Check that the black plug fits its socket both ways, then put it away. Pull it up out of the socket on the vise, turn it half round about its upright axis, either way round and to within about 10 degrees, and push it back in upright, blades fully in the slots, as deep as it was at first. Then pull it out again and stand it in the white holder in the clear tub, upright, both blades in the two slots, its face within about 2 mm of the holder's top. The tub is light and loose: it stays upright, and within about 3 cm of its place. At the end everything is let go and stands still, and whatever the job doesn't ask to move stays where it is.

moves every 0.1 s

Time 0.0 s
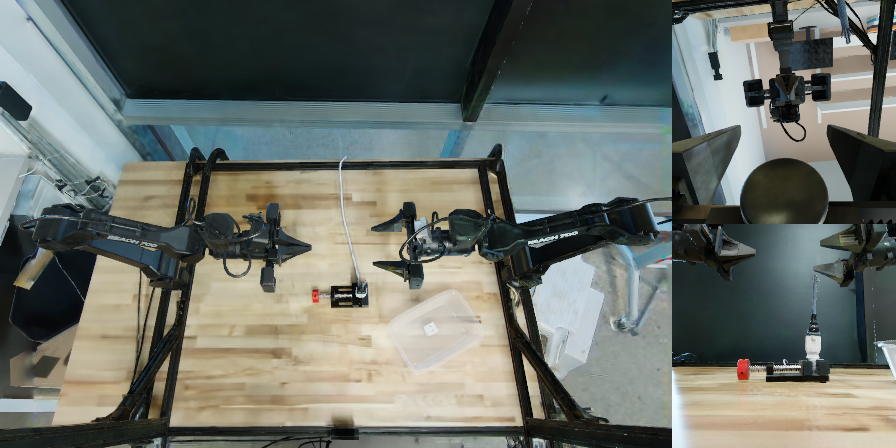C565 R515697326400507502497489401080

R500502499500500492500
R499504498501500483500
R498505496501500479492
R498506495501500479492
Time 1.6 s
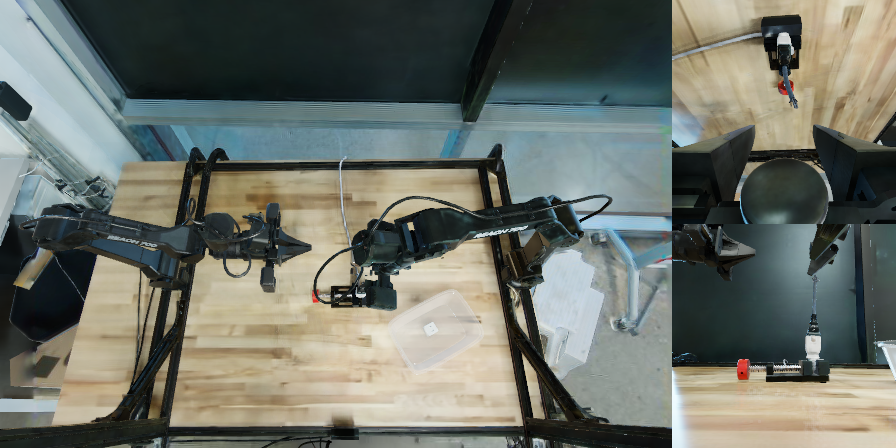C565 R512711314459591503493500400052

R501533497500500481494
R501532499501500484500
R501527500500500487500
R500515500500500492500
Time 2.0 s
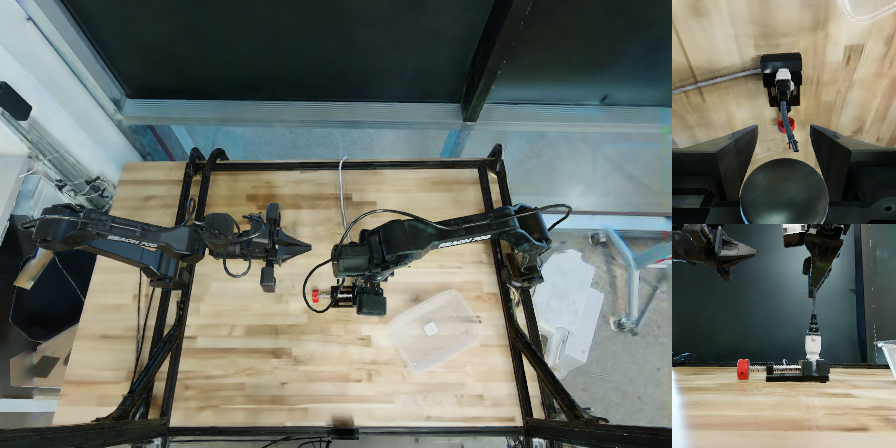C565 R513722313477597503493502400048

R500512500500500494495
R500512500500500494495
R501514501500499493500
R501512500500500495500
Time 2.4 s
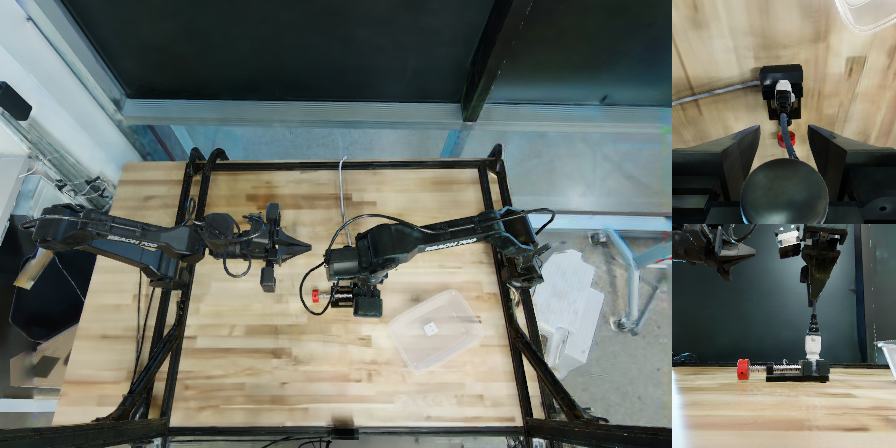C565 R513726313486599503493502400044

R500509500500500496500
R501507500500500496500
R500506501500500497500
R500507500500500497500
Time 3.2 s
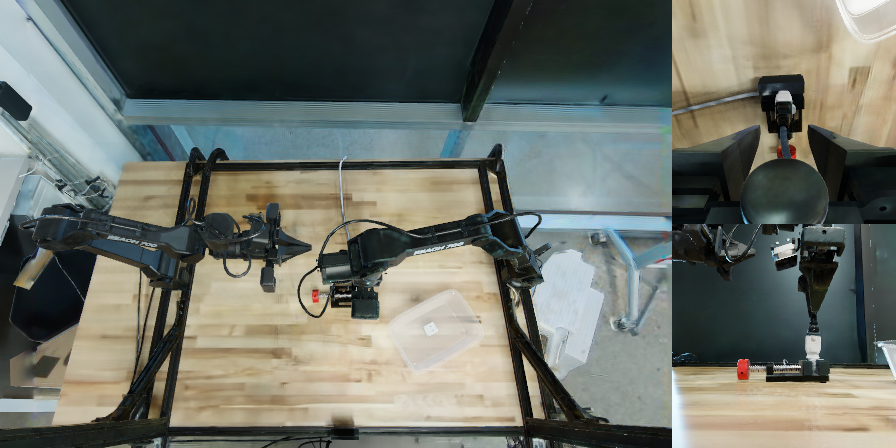C565 R514731313493600503494503400044

hold
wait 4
R501504500500500499500
R502507500
R501508500500500499492
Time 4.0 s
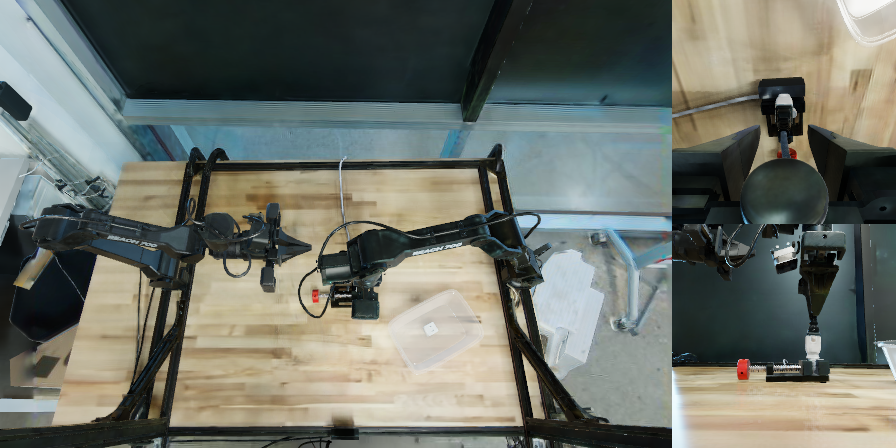C565 R514733313494600503494503400044

R500507500500500499492
R500503500500500500487
R500501500500500500490
R500501500500500499466
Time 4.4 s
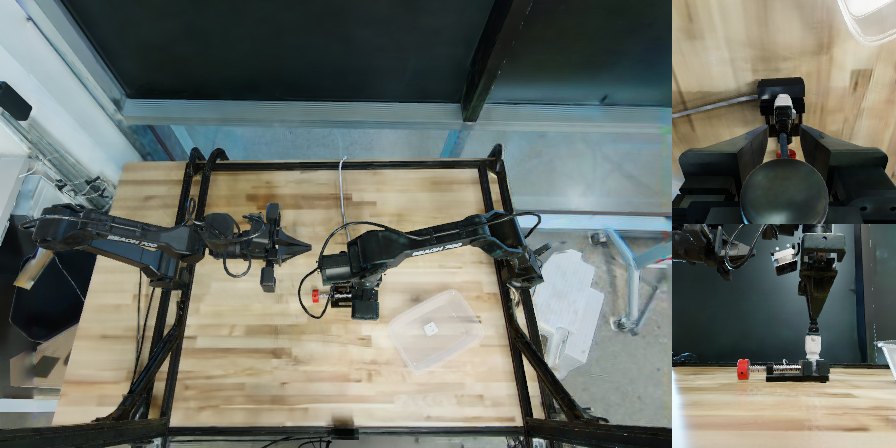C565 R514734313494600503494502400022

R500501500500500499471
R500501501500500500484
R500502501500500500490
R501502500500500500490
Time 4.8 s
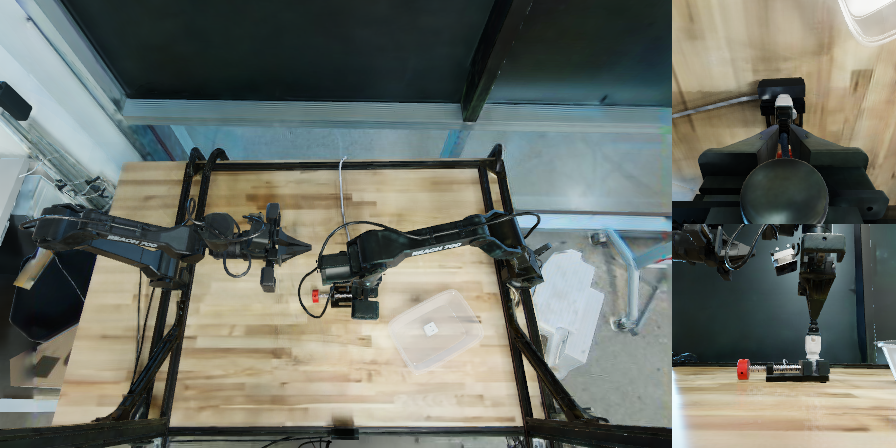C565 R514734313494600503494502400010

R501501499500500500490
R501497499
R501492500
R501487500
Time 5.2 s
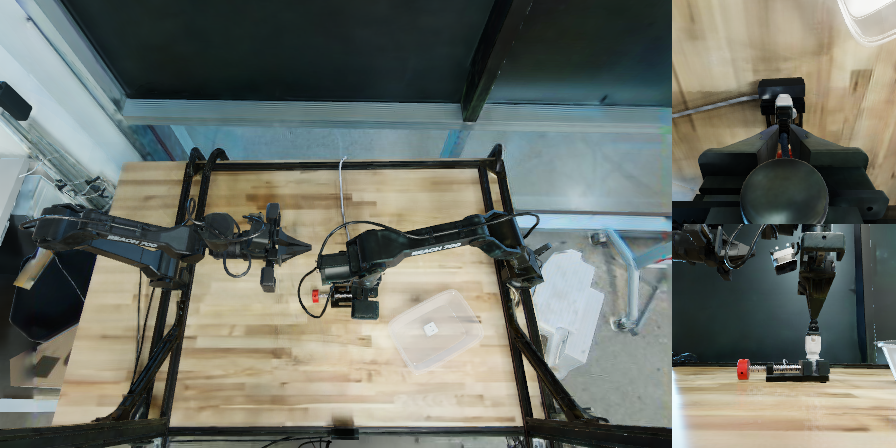C565 R514733313494600503494502400010

R500483500
R500487500500495500490
R500494500501490500490
R500498500502470500490
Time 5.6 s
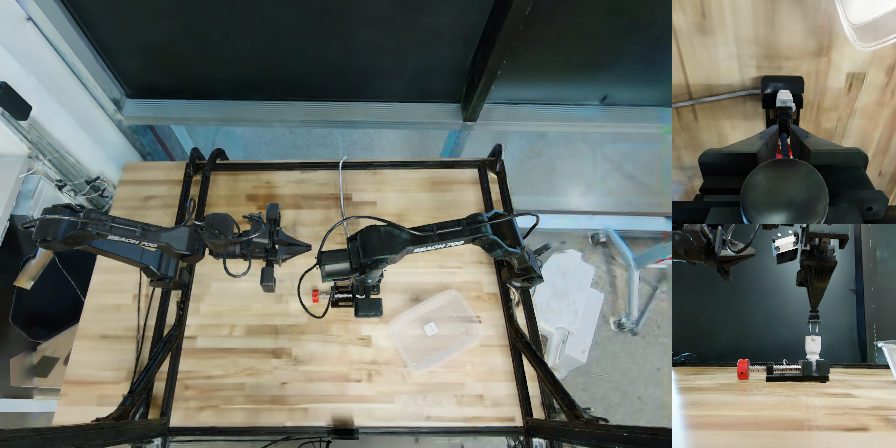C565 R514728313494600502506503400010

R499499500503454500490
R500500500503445500490
R500500500503446500490
R500500501504446500490
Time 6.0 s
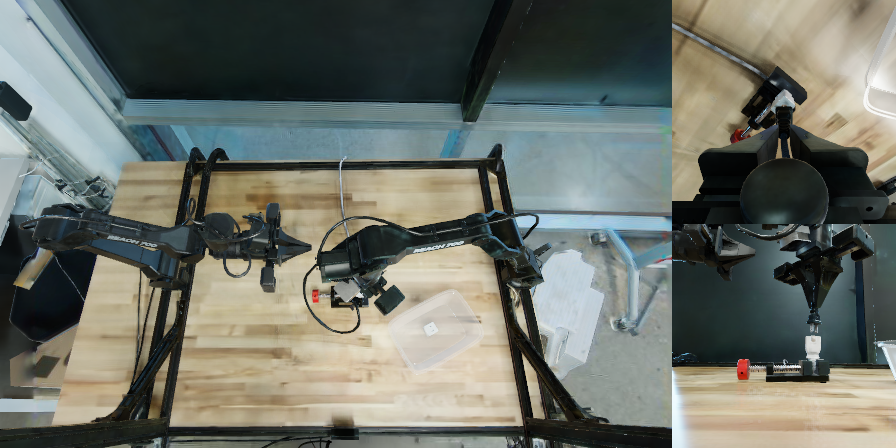C565 R513728314494600501571505430010

R499499501504446501490
R499499500504445500490
R499499500503445500490
R499500500503446500490
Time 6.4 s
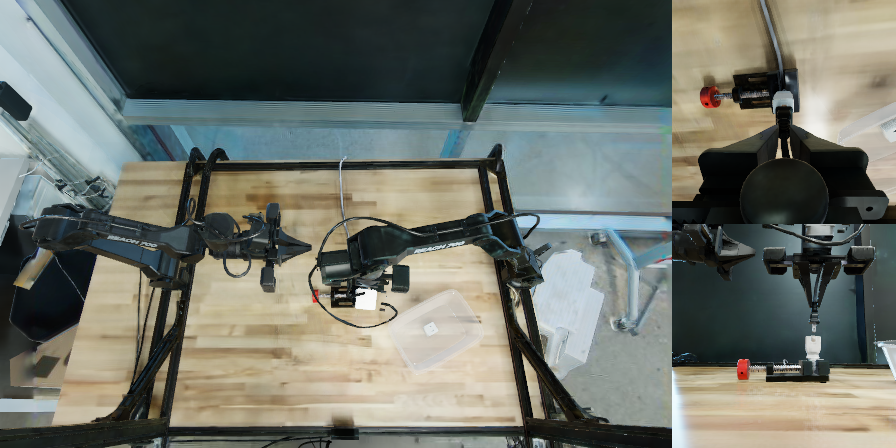C565 R512728314494600499600506499010

R499500500503446500490
R499499500503446500490
R499499500504445501490
R500500499504445500490
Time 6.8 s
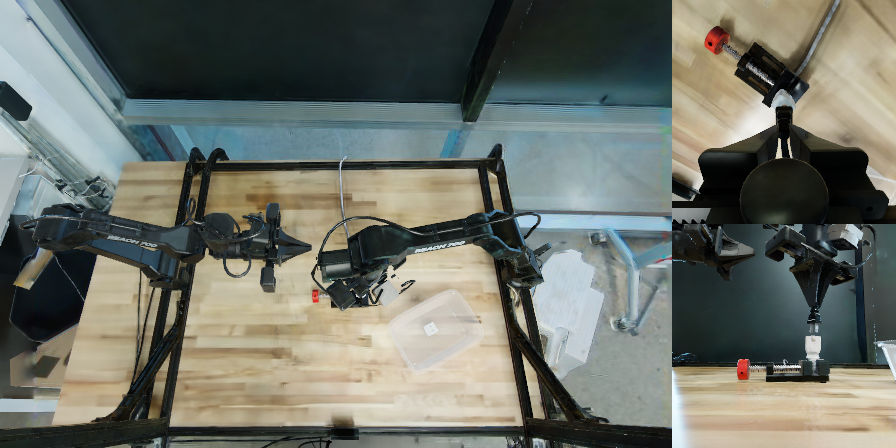C565 R510728313496600498573504568010

R500500499503446500490
R500499499503446500490
R499499499503446501490
R499500500502467500490
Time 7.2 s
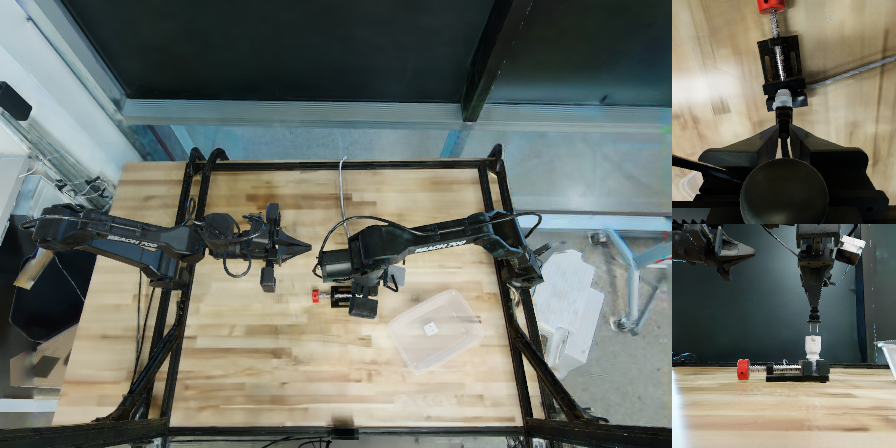C565 R510728312497600498509502600010

R500499500501489500490
hold
hold
hold
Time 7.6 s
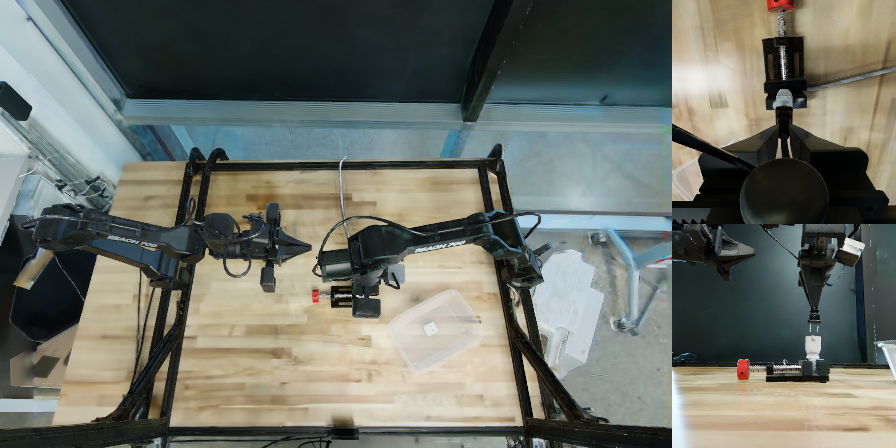C565 R510728312497600499506502600010

hold
R499502500
R499504500
R499505500
R500506500
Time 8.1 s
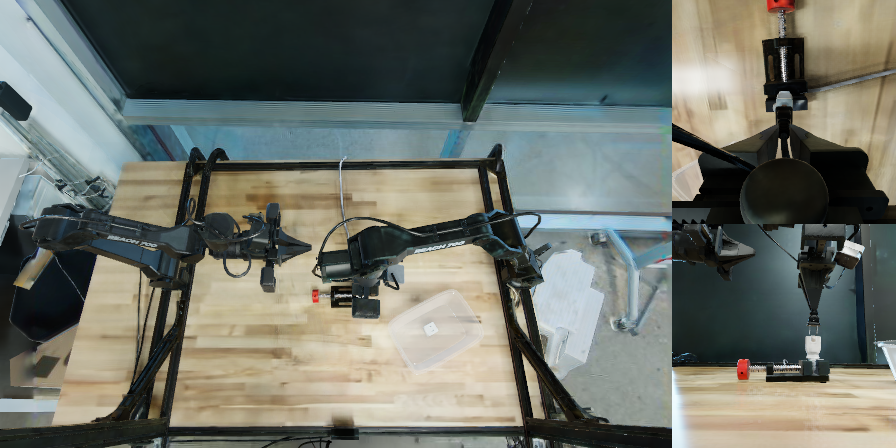C565 R510729312497600498506502600010

R500506500
R500507500
R500504500
R500504500
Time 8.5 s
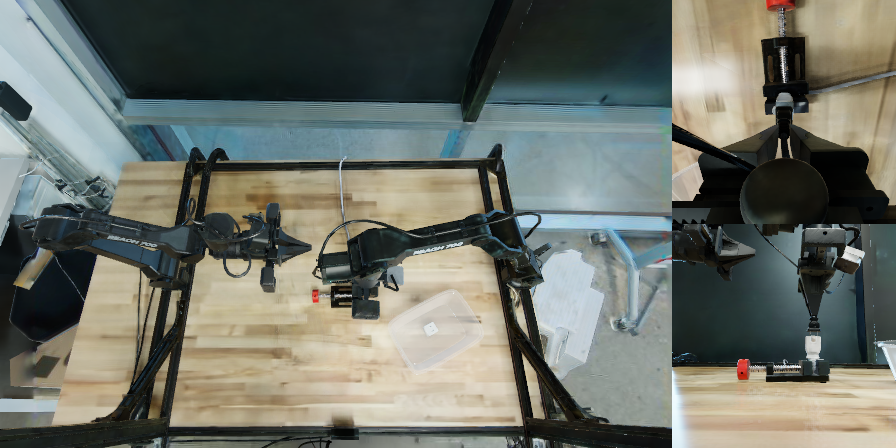C565 R510732312497600499506502600010

R500504500
R500504500
R500504500
R500507500
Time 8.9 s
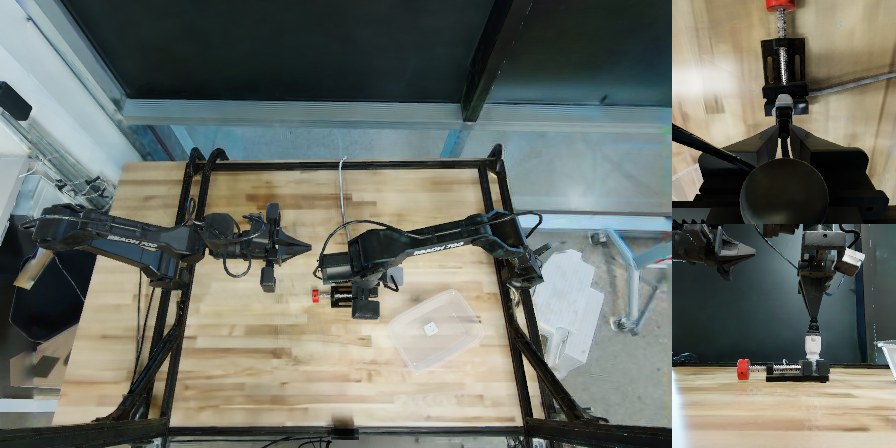C565 R510733312497600498506502600010

R500505500
R500503500
hold
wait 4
R501495500
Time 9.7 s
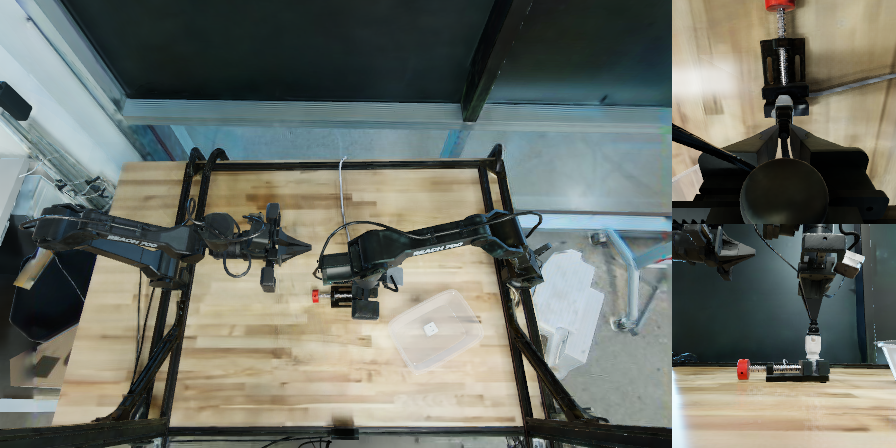C565 R510733312497600499506502600010

R501490500
R501486499
R500483500
R505487497500508501490
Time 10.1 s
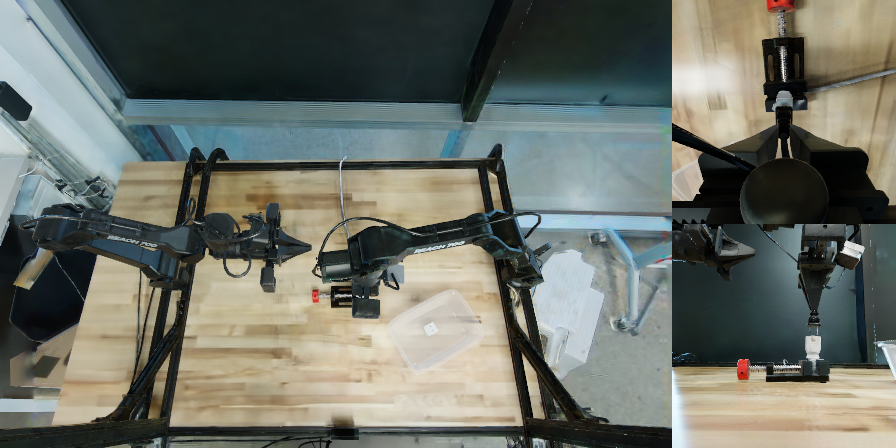C565 R511729312497600499507502600010

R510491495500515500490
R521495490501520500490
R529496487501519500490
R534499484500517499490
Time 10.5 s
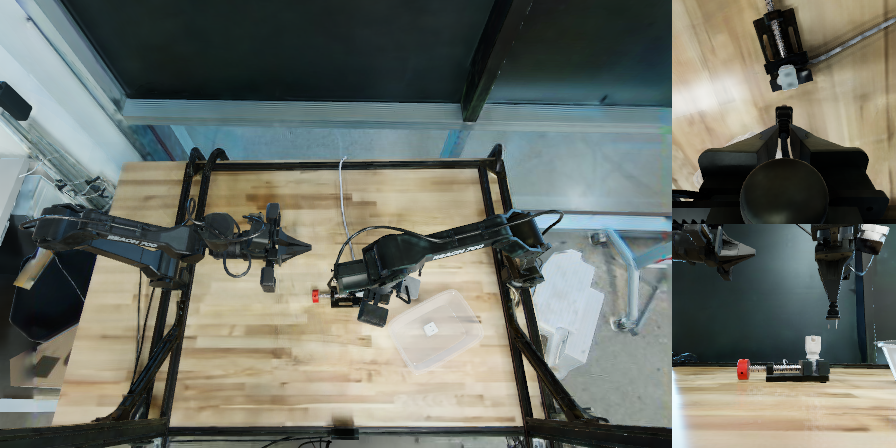C565 R519727308497600501531500595010

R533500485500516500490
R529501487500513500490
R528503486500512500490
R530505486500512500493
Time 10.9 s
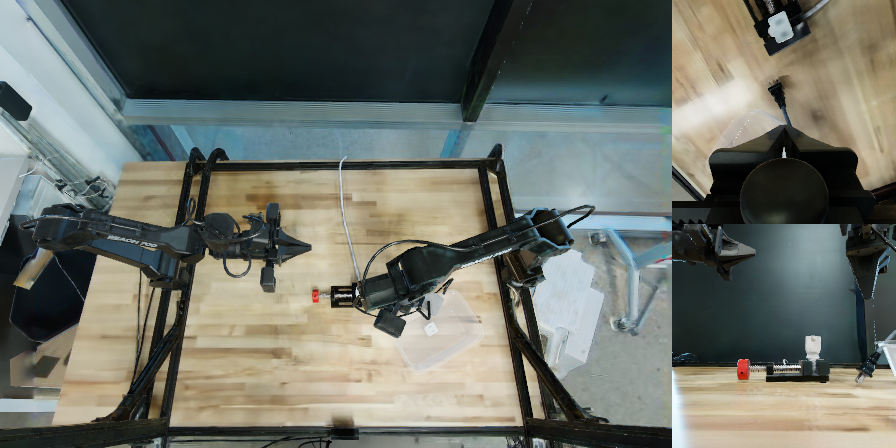C565 R531727302498600502548500588000

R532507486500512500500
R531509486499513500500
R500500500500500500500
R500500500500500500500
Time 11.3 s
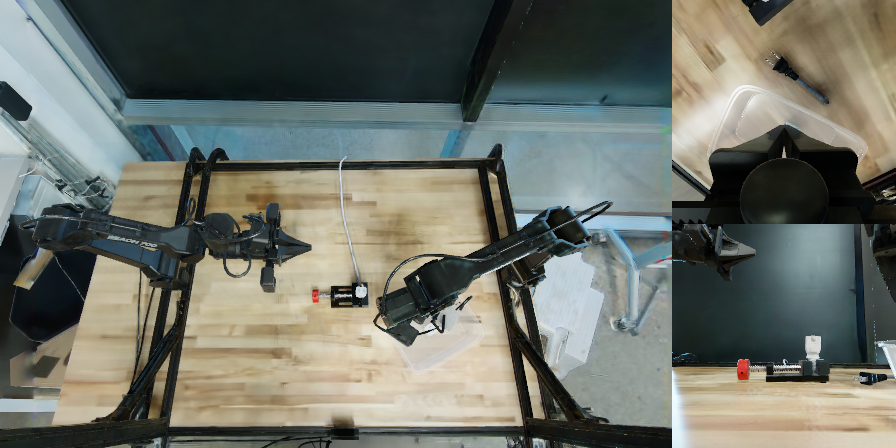C565 R538729299497600502556500583000

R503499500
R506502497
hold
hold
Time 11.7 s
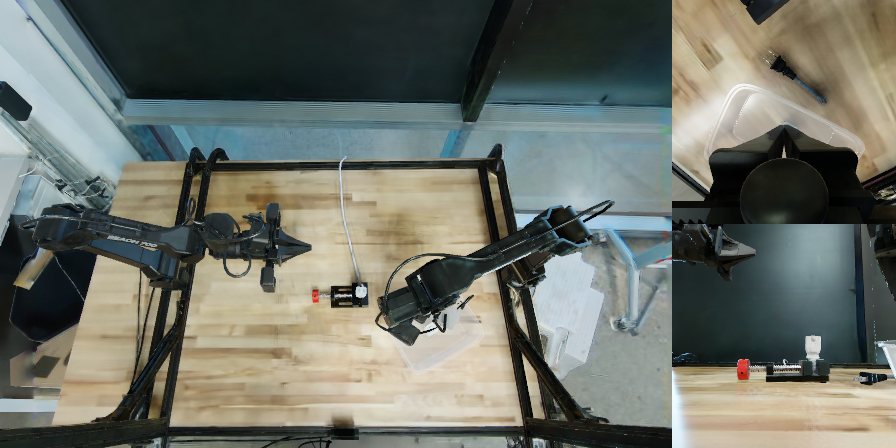C565 R540730299498600502557499582000

hold
R500499500499520501500
R500499500498540502500
R500500500498550502500
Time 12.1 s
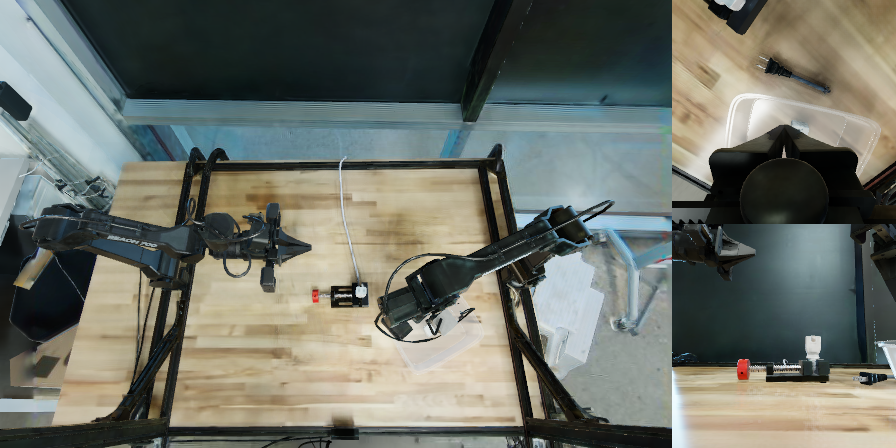C565 R540729299497600502582501557000

R500499500498549502500
R500500500498549502500
R500500500498550502500
R499502504497537499522
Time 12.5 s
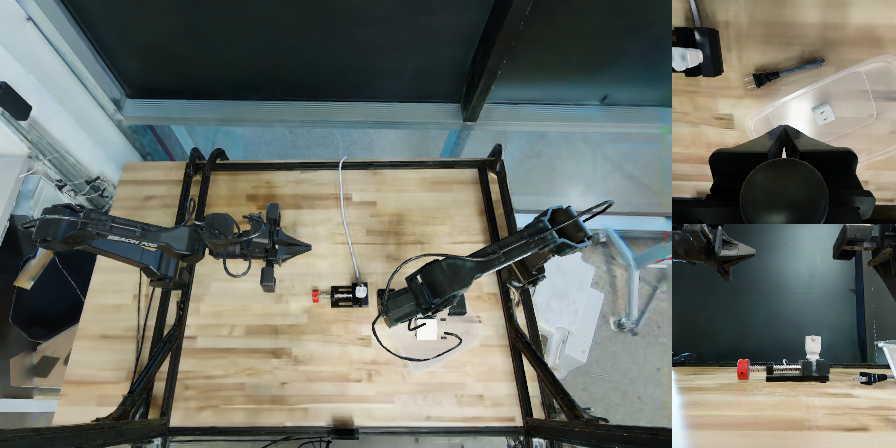C565 R540729300495600503600505494002

R498505508496523498522
R498506510495516497516
R498506509494517496500
R498506509494518496500
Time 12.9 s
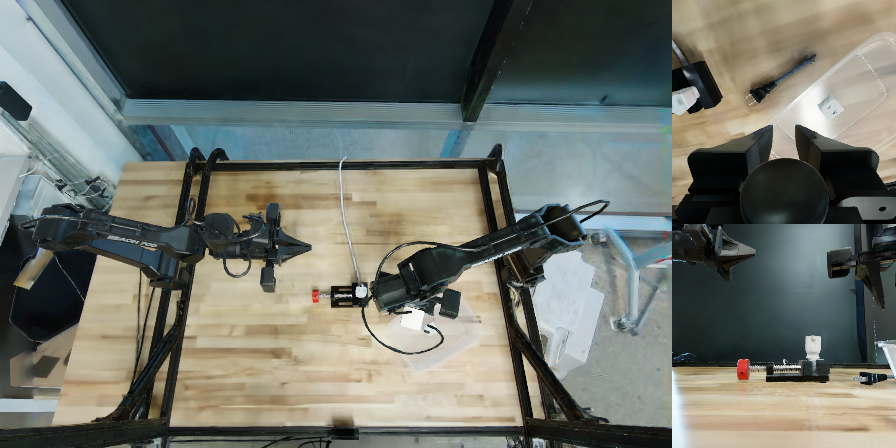C565 R540732304500600497595499469020

R498507509494517497500
R498507510495517497500
R498507509495517496500
R497506510494517496500
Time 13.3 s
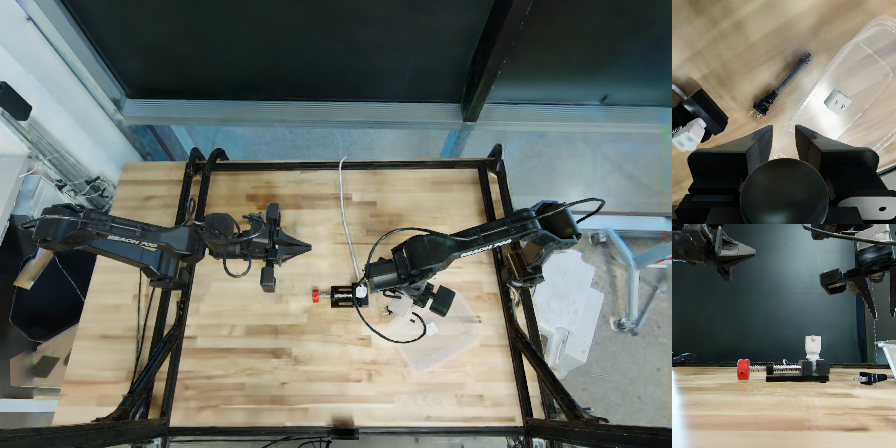C565 R540734308503599489585492447020

R498506509494517496500
R498506510494518496500
R498507509495517496500
R498507509494517496500
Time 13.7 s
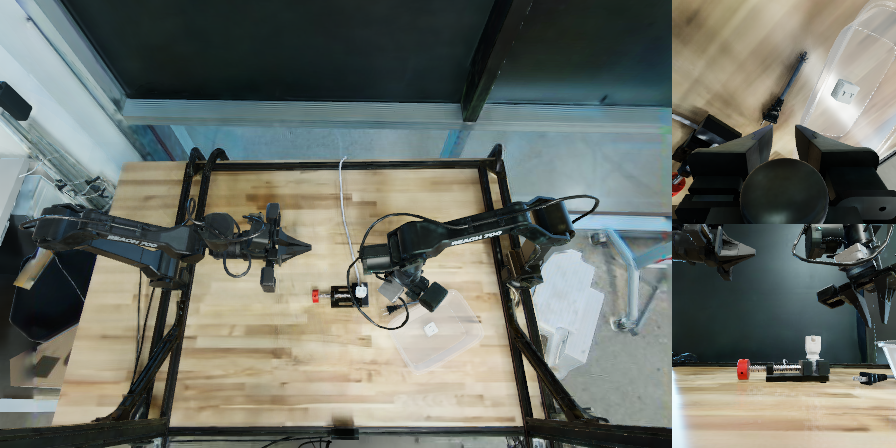C565 R539737312504598480569483430020

R498506510494517496500
R498506510494518496500
R497506509494517496500
R499504505497510497500
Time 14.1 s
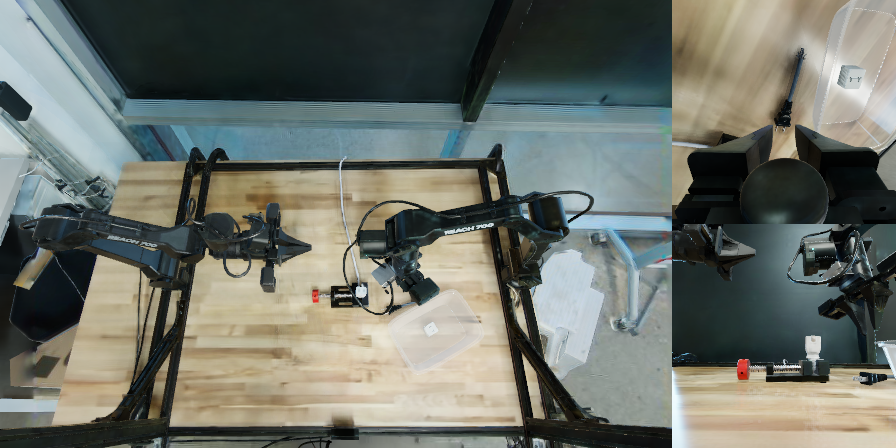C565 R539739315503596472550475417020

R499503505497509497500
R499504505497510498500
R499505506496511497500
R499503503498506498500
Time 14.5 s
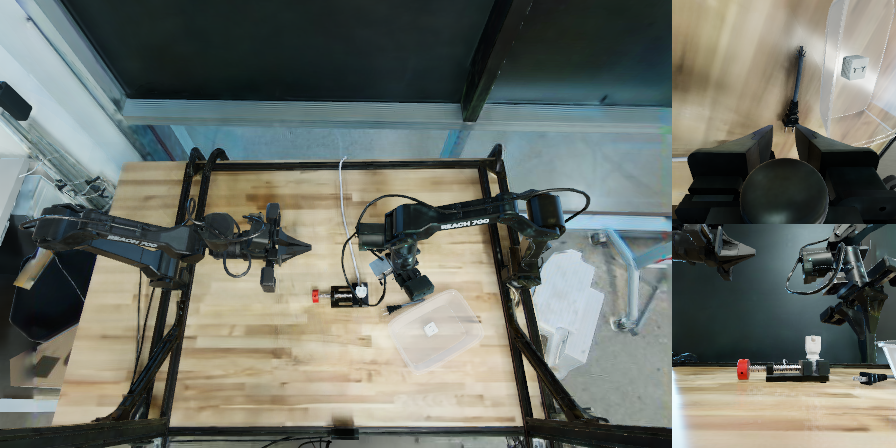C565 R538741317502595469539470413020

R499502503498505499500
R499502504497507499500
R499503505497509498500
R499503504497509497500
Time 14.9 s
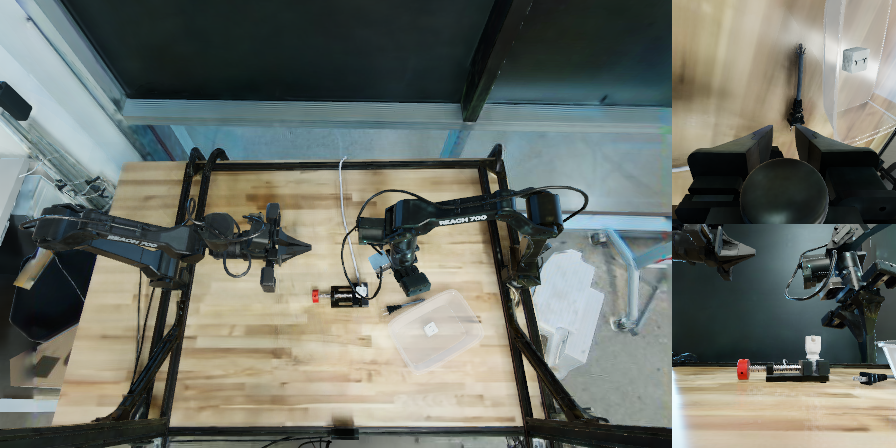C565 R538742318501594465529466411020

R500502503498505498500
hold
hold
hold
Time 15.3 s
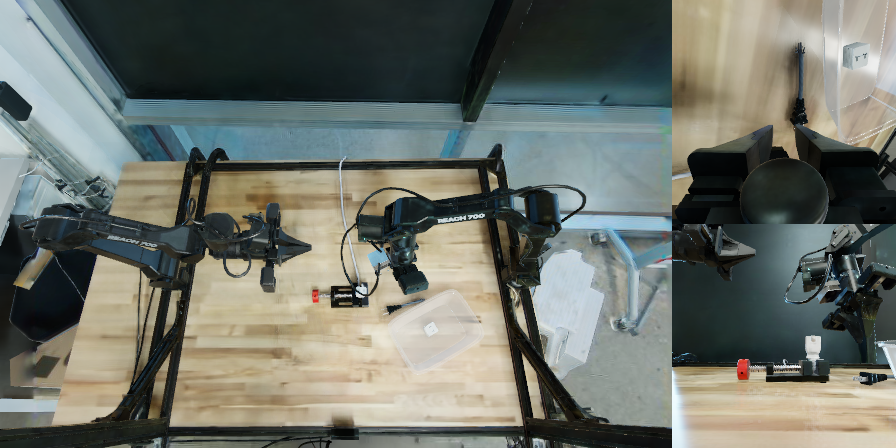C565 R538742319501593463526464410020

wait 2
R502509489500501500500
R505517478500503500500
R503523475
R500524479
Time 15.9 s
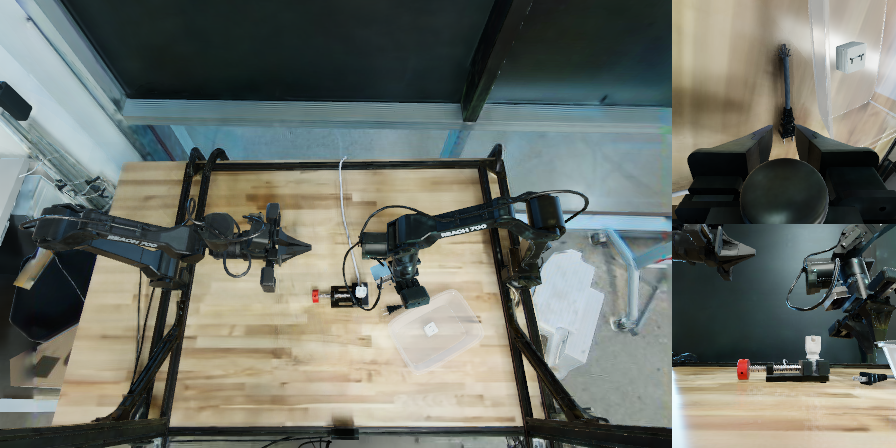C565 R539748312501593464524464410020

R500522486
R500519490
R500514494
R500512495
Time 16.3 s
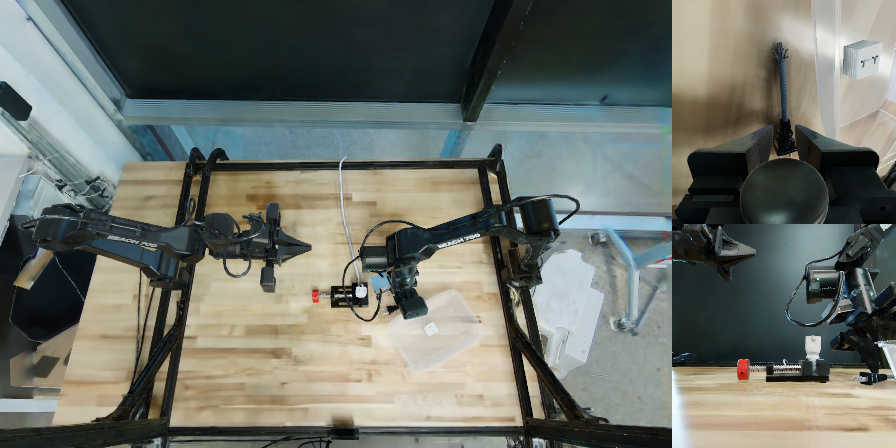C565 R539756307500593464524465410020

R500509496
R500507497
R500504498500500500496
R500502499
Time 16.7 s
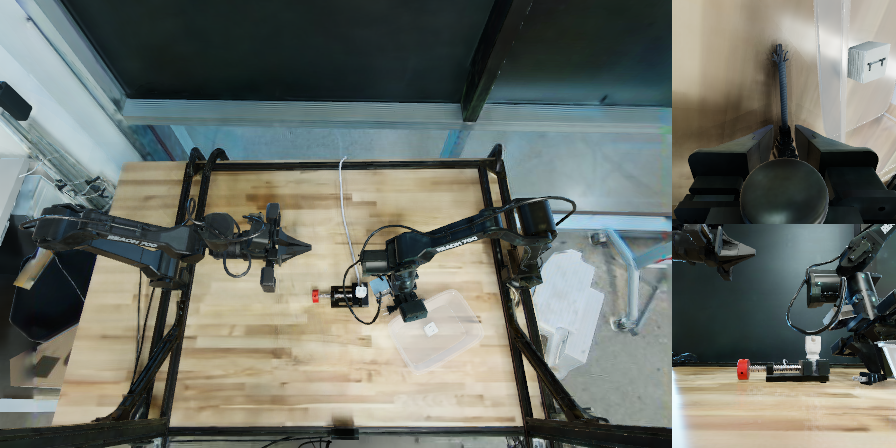C565 R540758306500593464524465410019

R500502499500500500491
R500502499500500500493
R500501499500500500492
R500500500500500500495
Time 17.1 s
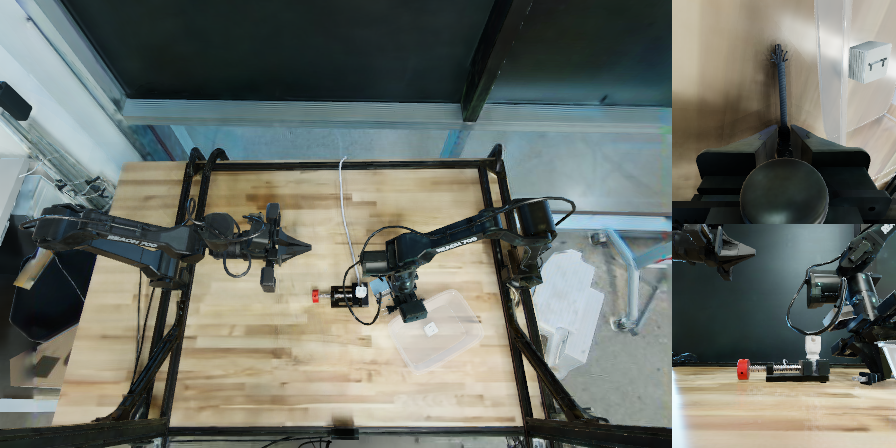C565 R539759306500593464524465410012

hold
hold
hold
R500500500500500500488
hold
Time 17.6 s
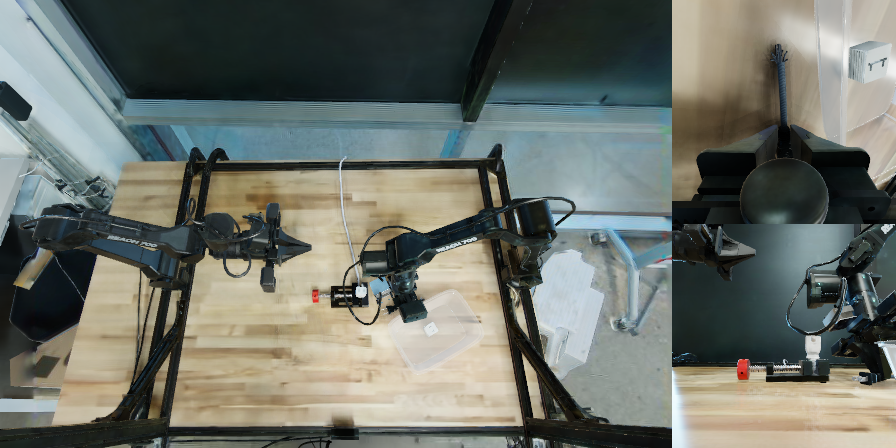C565 R539759306500593464524465410012

hold
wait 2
R500497503
R500493505
R501489509
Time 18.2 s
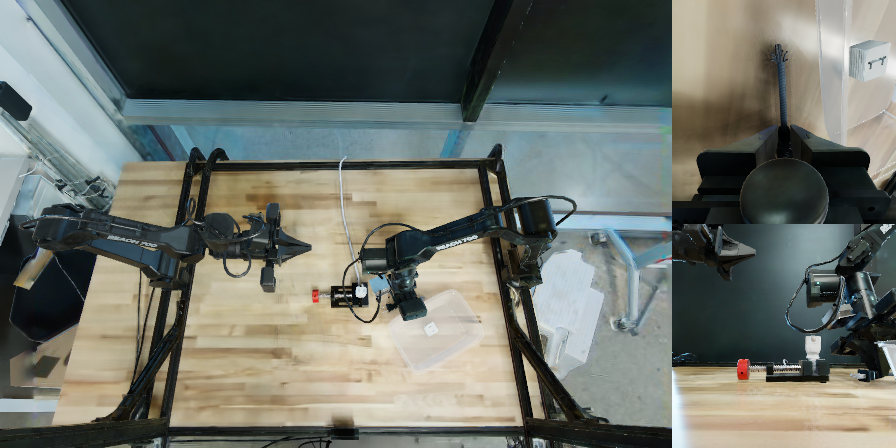C565 R539757307500593464524465410012

R502488512
R501493509
R499497503
hold
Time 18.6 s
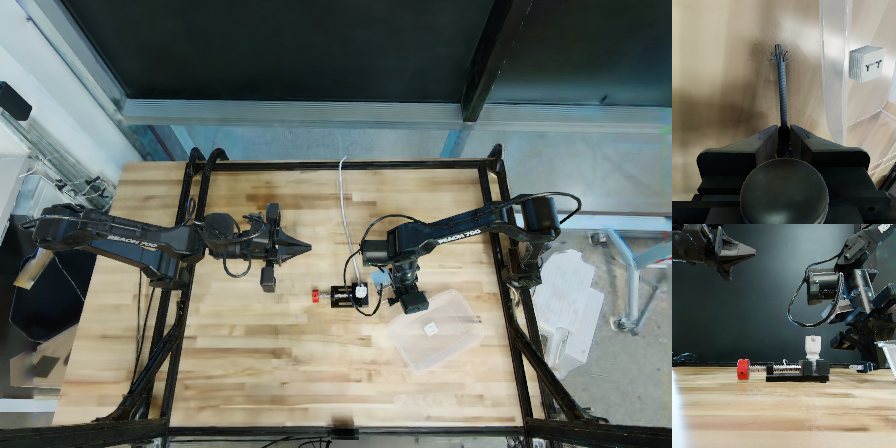C565 R540755310500593464524465410011

hold
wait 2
R502496514
R504492529
R503493526
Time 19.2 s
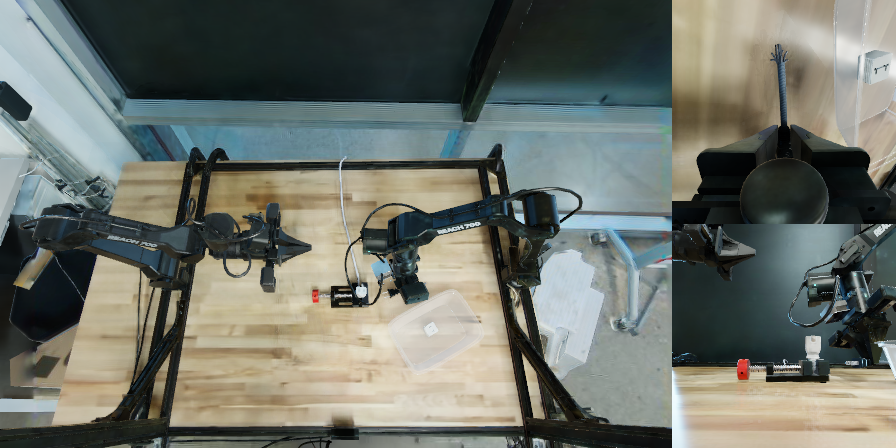C565 R541753317500593463524464410011

R499496526501505500490
R496499532501510500490
R496499534500511500490
R491502530500512500490
